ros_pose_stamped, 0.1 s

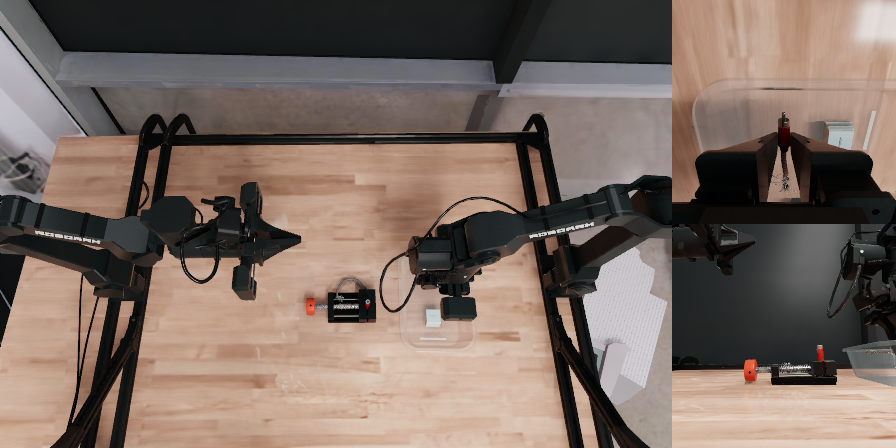R 251 11 58, 6 0 -100, 1 100 0, 11. Camera 474 311 1012, 0 -41 -91, -100 0 0
pose: {position: {x: 0.2514, y: 0.0114, z: 0.0576}, orientation: {x: 0.006, y: 0.999, z: -0.002, w: 0.032}}
gripper: {position: 0.0105}

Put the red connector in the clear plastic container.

pose: {position: {x: 0.2525, y: 0.0131, z: 0.0424}, orientation: {x: 0.009, y: 0.999, z: -0.001, w: 0.031}}
gripper: {position: 0.0000}
